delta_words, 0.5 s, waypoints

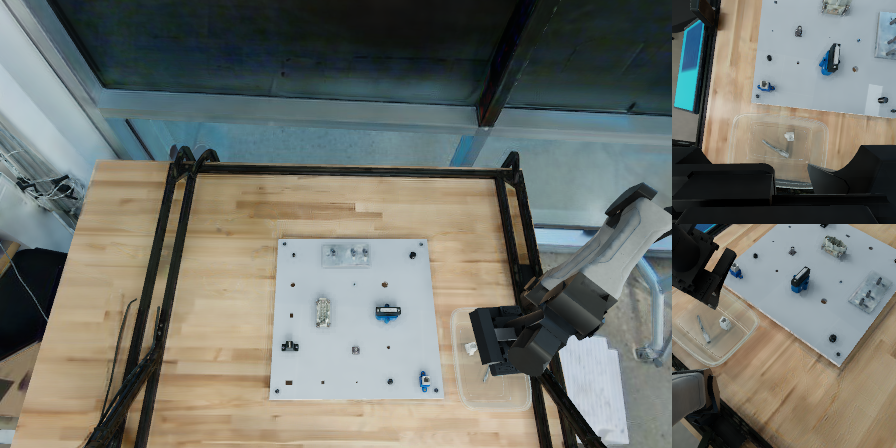R 360 899 164, -34 94 -4, -13 -1 99, 74. Camera 1039, 2 90 44, 100 -2 0

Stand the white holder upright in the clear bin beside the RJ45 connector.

R right 6 up 4 away 3 tipaway 0 close 1
